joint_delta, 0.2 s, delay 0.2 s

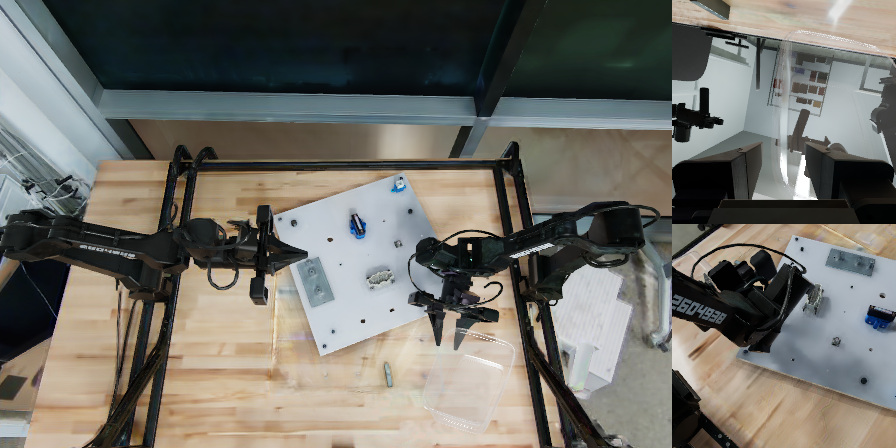R joints -6 86 23 9 -79 -65, 245 144 129, 22 96 -16, -96 19 -19, 34. Camera 474 298 1065, 1 -42 -91, -100 0 0

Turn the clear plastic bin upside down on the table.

R384480450380519416502
